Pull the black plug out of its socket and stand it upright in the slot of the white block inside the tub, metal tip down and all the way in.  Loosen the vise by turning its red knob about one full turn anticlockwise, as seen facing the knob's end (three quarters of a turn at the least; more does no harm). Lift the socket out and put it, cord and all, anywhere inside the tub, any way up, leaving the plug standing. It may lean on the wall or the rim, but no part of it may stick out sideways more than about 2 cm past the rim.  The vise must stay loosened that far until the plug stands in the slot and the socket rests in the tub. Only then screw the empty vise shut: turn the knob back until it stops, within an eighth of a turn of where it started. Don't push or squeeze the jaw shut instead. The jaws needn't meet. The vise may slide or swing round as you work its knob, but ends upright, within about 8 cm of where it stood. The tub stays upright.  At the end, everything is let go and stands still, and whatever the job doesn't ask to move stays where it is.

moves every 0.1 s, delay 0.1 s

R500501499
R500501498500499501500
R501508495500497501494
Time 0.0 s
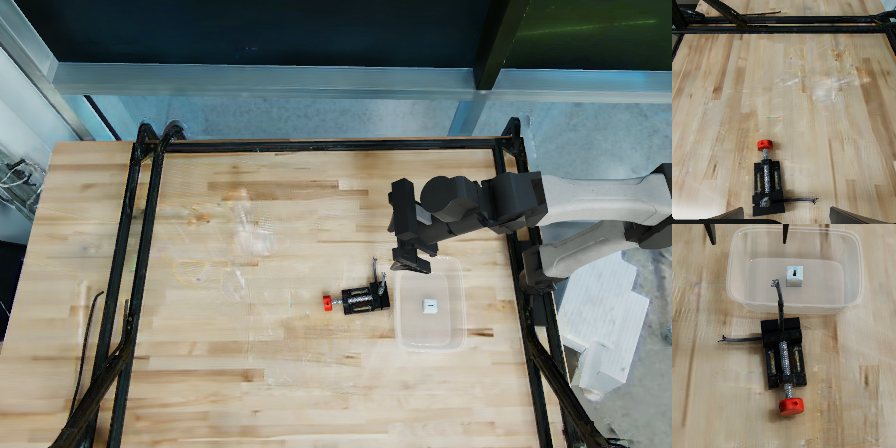C566 R529714327425566500499500600073

R502515492500495501494
R506531488500493500484
R509544484500491498491
R508540486500492497494
R504539487501493497494
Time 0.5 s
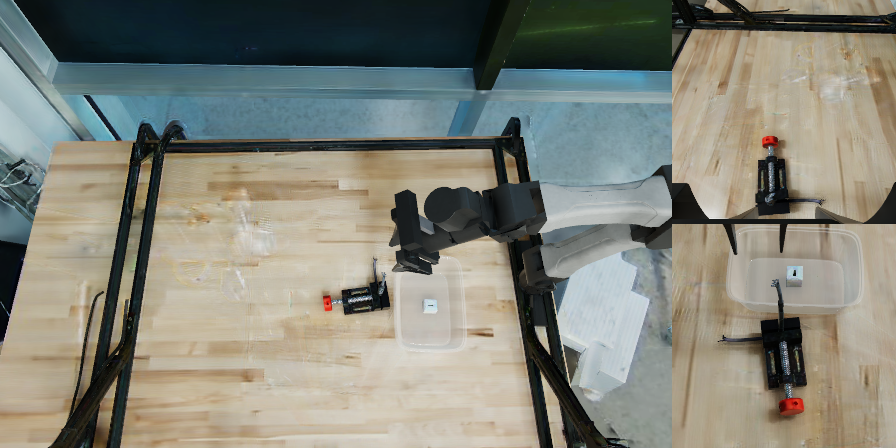C566 R531724324425566495493500600056

R500538488501493499487
R500540488501493499500
R499541490500495497500
R495536492500496498494
R492533493500497499494
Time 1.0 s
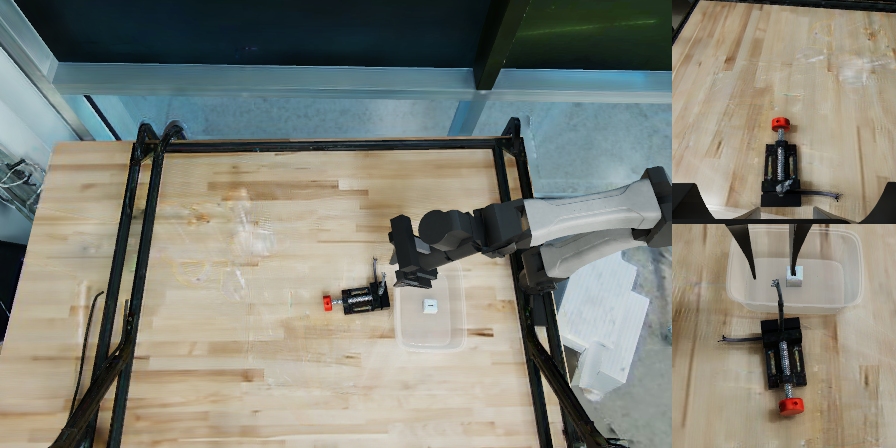C566 R531735321426567492488499599042

R495529494500497498500
R496526495500497497500
R495523495500498497500
R495524496500498497500
R498525496500498496500
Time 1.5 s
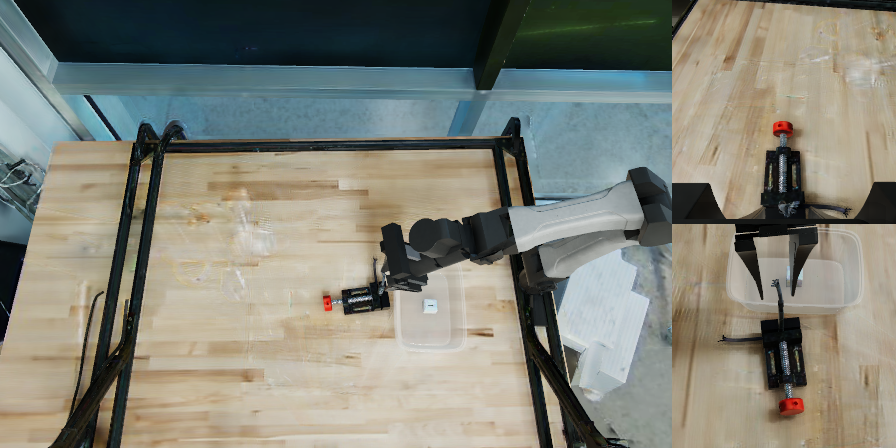C566 R527740320425566491487499599037

R500525497500498495500
R502521497500498495500
R503521497500498495500
R503522497500498495500
R502522497500498495500
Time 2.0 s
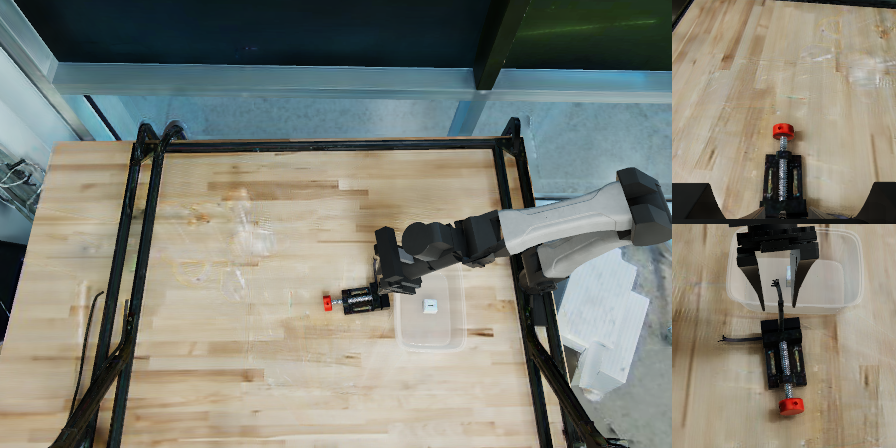C566 R525743320426566491487499599037

R504522497500498494500
R506520497500498494500
R507518497500498495500
R507517497500498495500
R507517497500498495500
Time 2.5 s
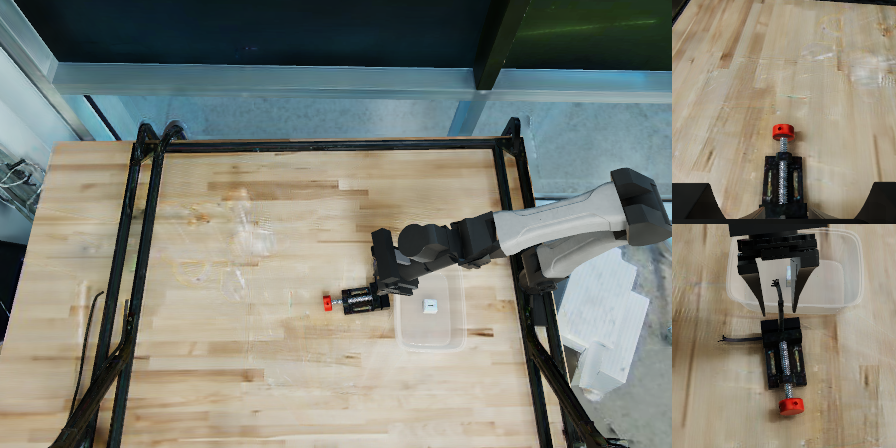C566 R524745320426567491487499599037

R507517497500498495500
R507515498500498495500
R505510499500499497500
R503504499
hold
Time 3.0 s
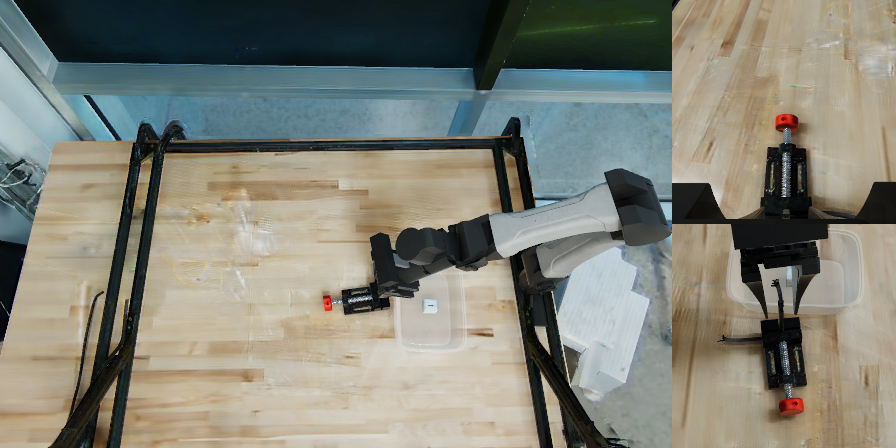C566 R526749319429570490485500599037

hold
hold
hold
R499499501500500500463
R499499501500500500463
R499499501500500500476
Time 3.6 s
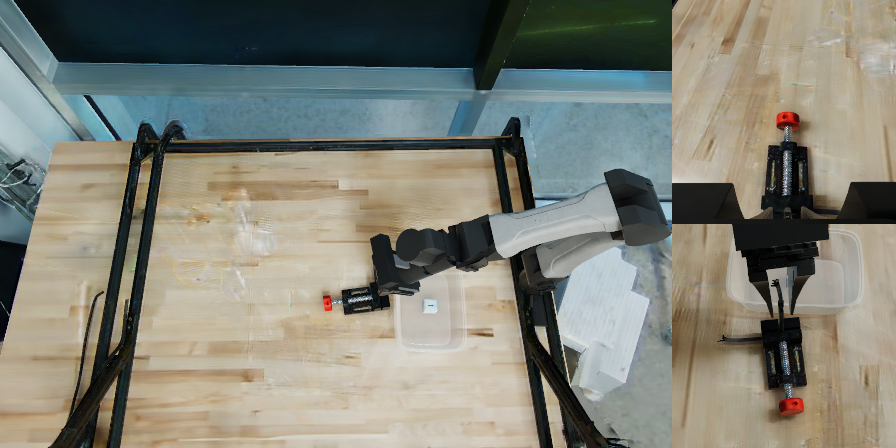C566 R526749319429570489485500599014

R500499500500500500495
R500499500500500500495
R499499501500500500495
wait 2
R499498500
R498497500
R496495500
R493492499
R491488499
R489484499
R490479499
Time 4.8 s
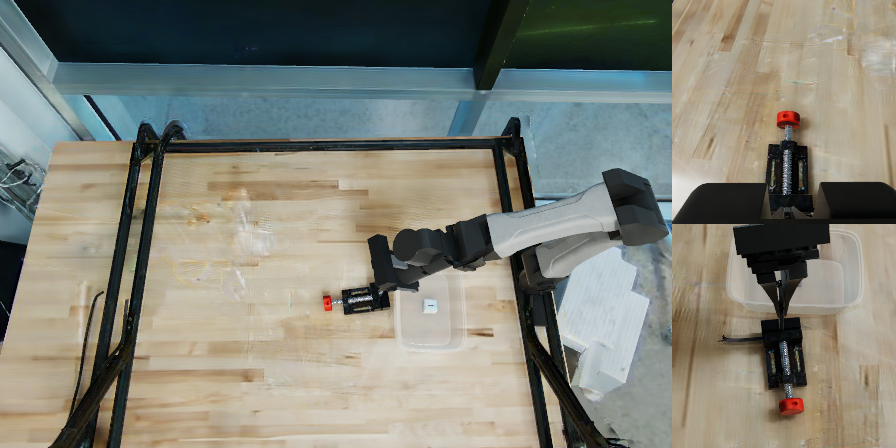C566 R526749319431572489485500599005

R490476499500500504495
R493475499500501504495
R493474500500501505495
R491474500500501506495
R494479501500501505495
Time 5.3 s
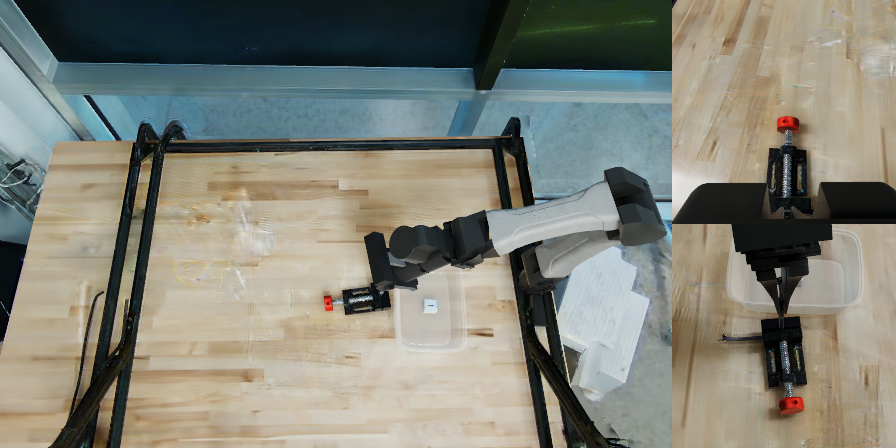C566 R525745319432572489485500599005

R499487501
R501490501
R500490501
R500490501
R499490501
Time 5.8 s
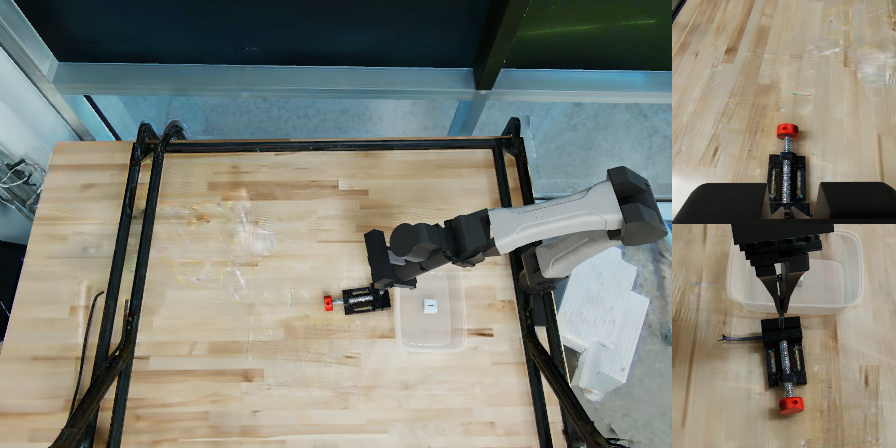C566 R524742319430571489485500599005

R499493501
R499496501
hold
hold
hold
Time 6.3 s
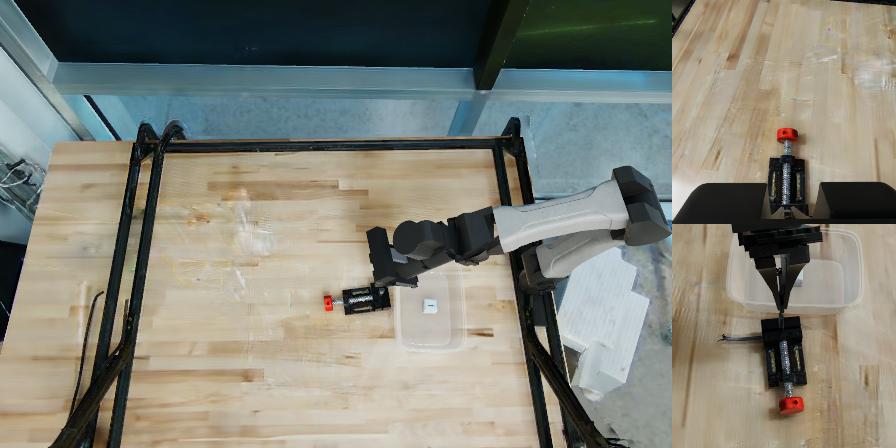C566 R524740319429570489485500599005

hold
R502500501
R504501501500502500495
R515502501500505499495
R525505500500509498495
R538511499500511496495
R548520499500513494495
R548523501500513493495
R547527500500513494495
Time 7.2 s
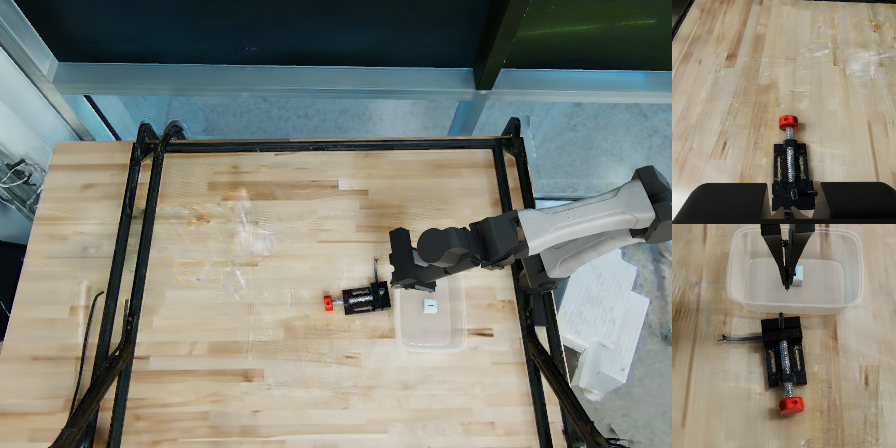C566 R533739316427568495493500600005

R544529499500512496495
R538529499500510496495
R531531501500508496495
R521530502501506497495
R517531502501505498495
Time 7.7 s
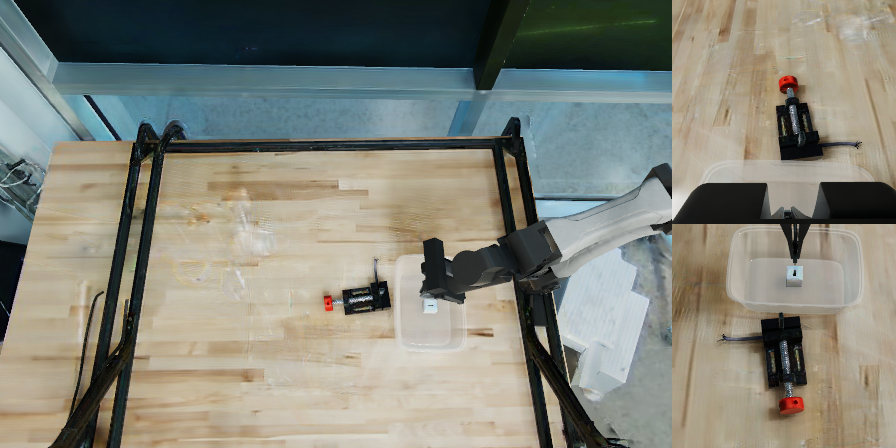C566 R548745314428570500501501600005

R513527500500503499495
R506517500
R502513500
R500512500500502501495
R502515500
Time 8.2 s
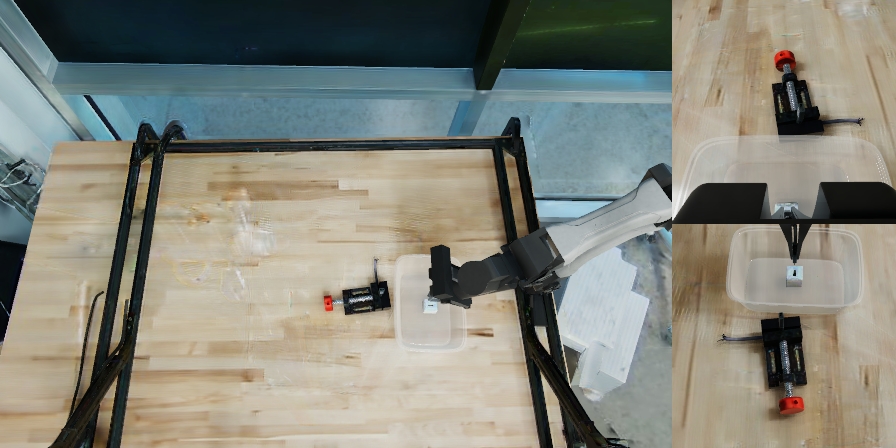C566 R552752314430571502504500600005

R504517501501501499495
R504518501
R504516501500500498495
R503514501
R503513500
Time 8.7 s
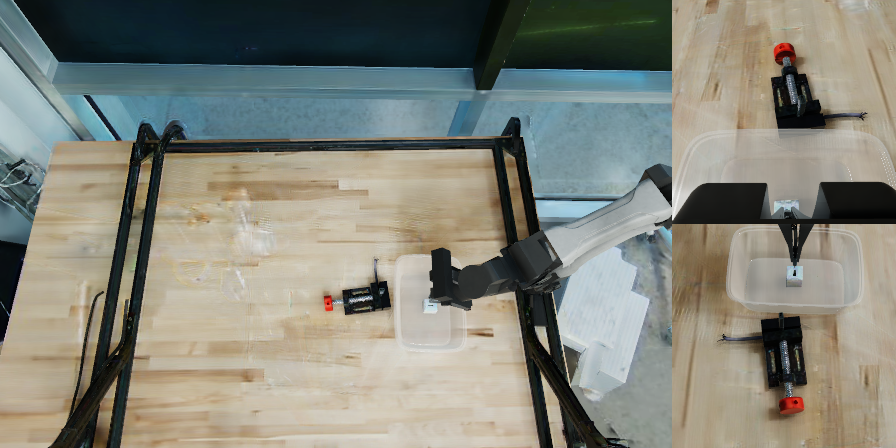C566 R553754314430571503504500600005

R503513500
R503512500
R503510500
R502510500
R502510500
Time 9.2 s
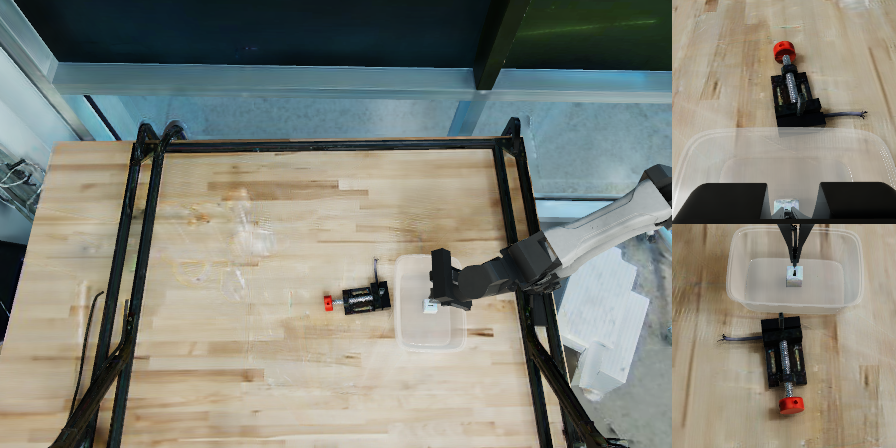C566 R553755314430571503504500600005

R502508500
R501505500
R500503499
R500502499
R501502499
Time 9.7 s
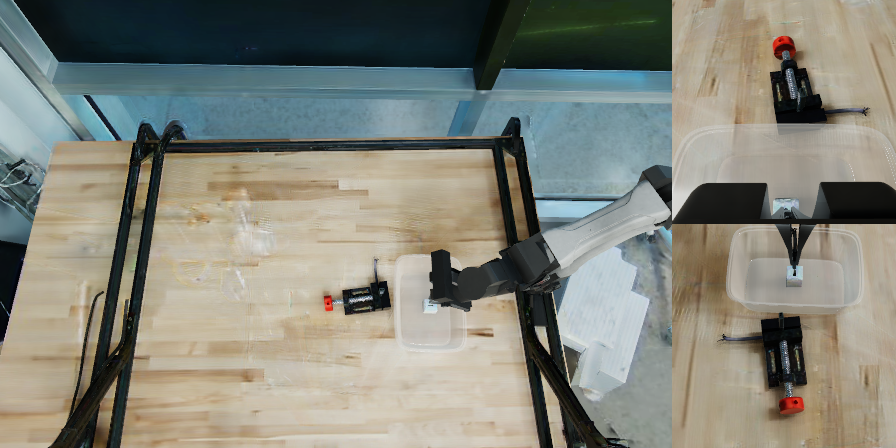C566 R554757314430572503504500600005

hold
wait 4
R501502500
R501502500
R501504500501500499495
R500504500
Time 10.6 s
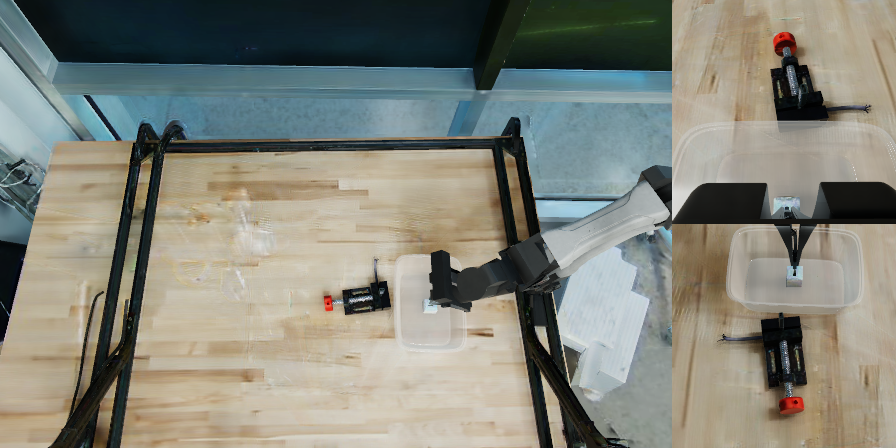C566 R554758314431572502504500600005

R500504500
R500504500
R499502500
R498500499
R497498499
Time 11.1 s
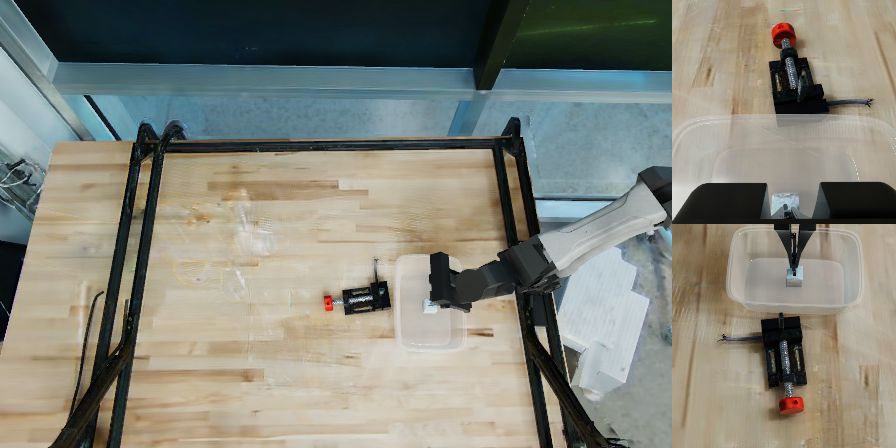C566 R555760314432573503504500600005

R498498499
R498498499
R498498500
R498498500
R499498500
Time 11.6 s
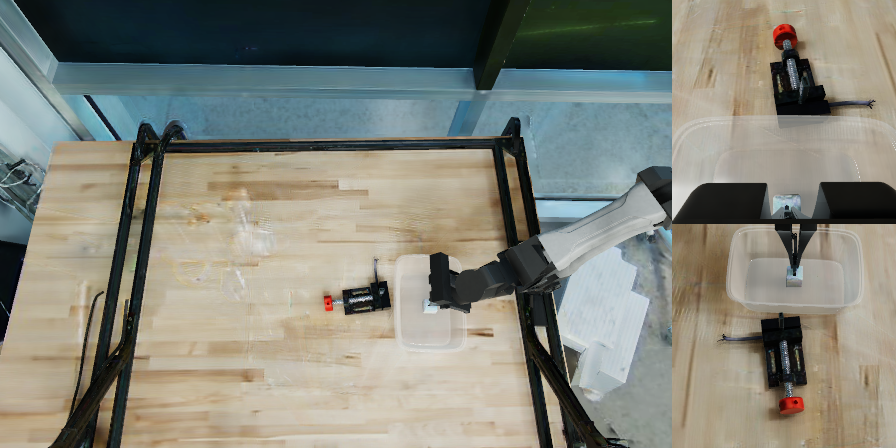C566 R555760313432573503503500600005

hold
hold
R499499501
R499499501
hold
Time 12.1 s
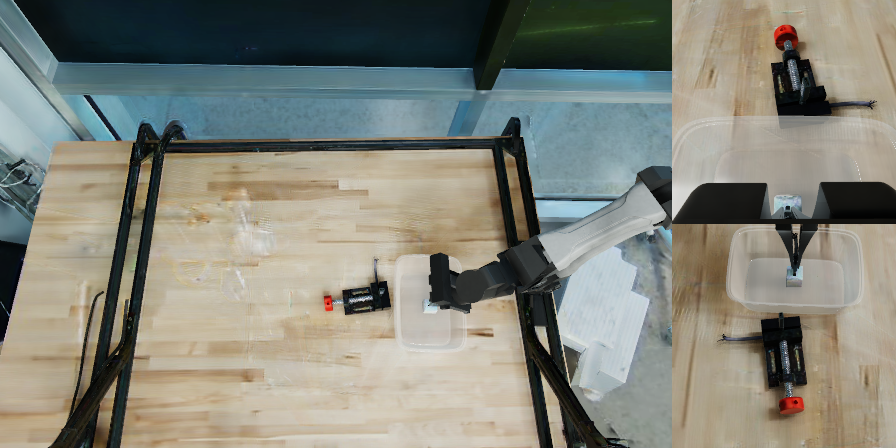C566 R555760313431573502503500600005

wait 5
R499500500
hold
R499502500
R499503500500500501495
R499504500
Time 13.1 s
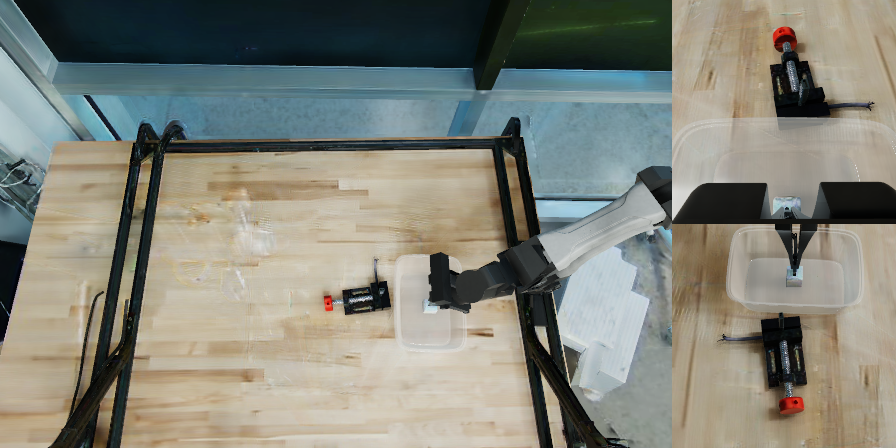C566 R554760313431572503504500600005

R501506500
R502508501
R503509501
R503508502
R503507502
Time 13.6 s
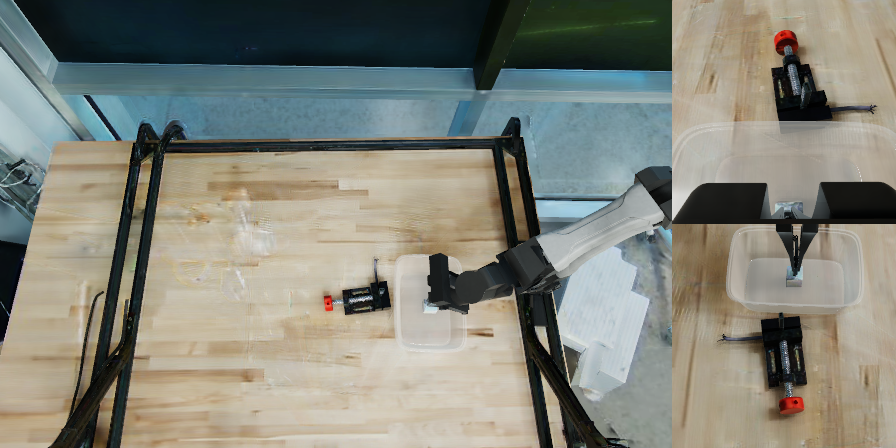C566 R553760313430571503504500600005

R504507502
R504507502
R504507502
R505507502
R505507502
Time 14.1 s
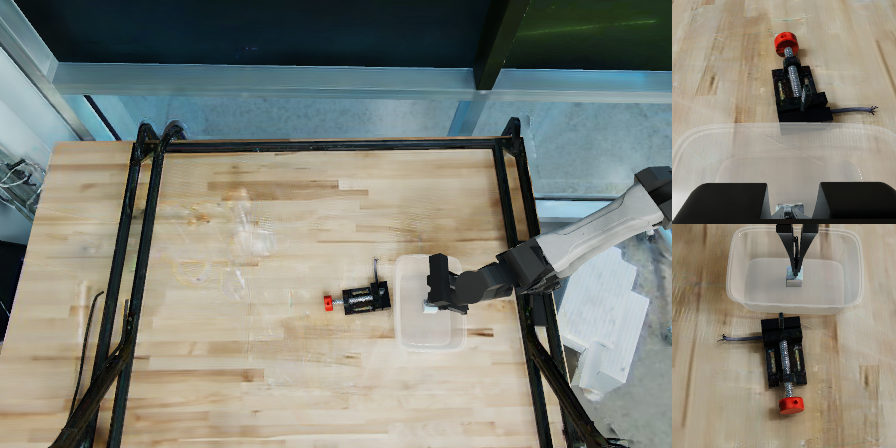C566 R553760313429571502504500600005

R505507502
R506507502
R506506502501499497495
R506506502501499497495
R507506502501499497495
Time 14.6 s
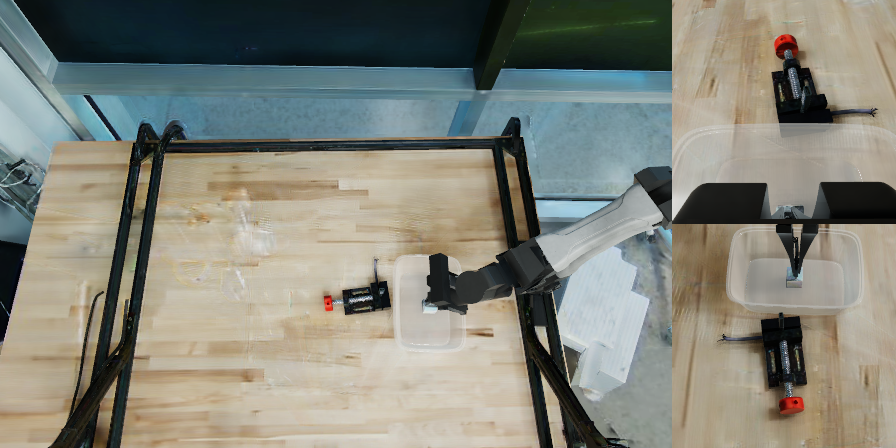C566 R552761313428570503504500600005

R507506502501499497495
R506506502501499497495
R506505502501499496495
R505504501501499496495
R504502500501499497495
R502500500501499497495
R501498500501499497495
R501495500501499497495
R501492499501499497495
R501488499501499497495
R500485499
